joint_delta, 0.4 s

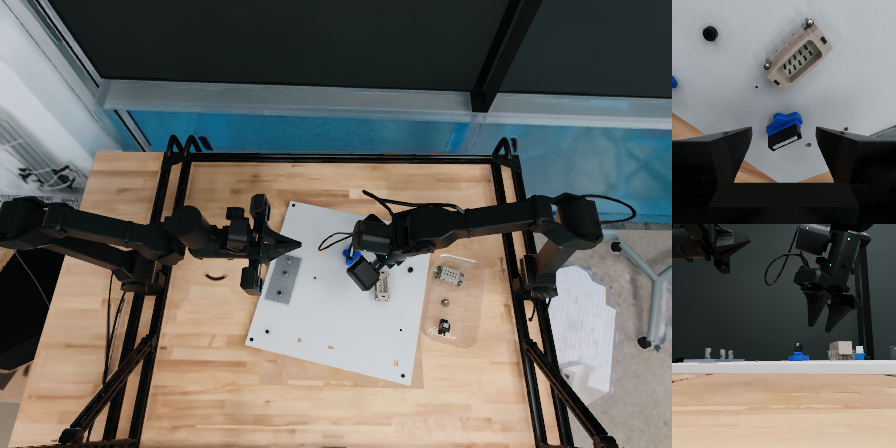R joints -1 99 74 -48 9 42, 381 -33 108, 30 -17 -94, 68 73 9, 62. Camera 456 307 1022, 1 -42 -91, -100 -2 0

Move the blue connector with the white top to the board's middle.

R430482415680439145502
